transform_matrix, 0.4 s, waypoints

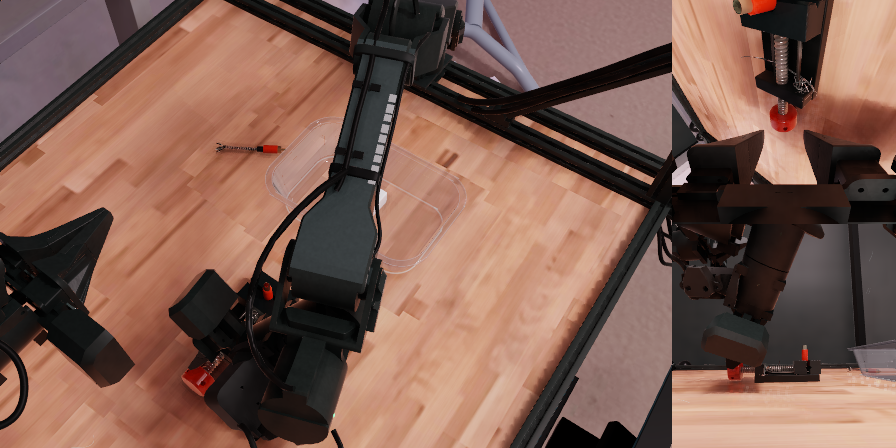R 531 71 45, 38 -56 -73, 2 80 -60, 41. Camera 690 336 740, -46 -32 -83, -57 82 0
matrix: -0.923 0.022 0.383 0.531 -0.214 0.800 -0.560 0.071 -0.319 -0.599 -0.734 0.045; gripper: 0.041

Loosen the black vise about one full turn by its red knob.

matrix: -0.924 0.024 0.383 0.532 -0.210 0.803 -0.558 0.056 -0.321 -0.596 -0.736 0.028; gripper: 0.043
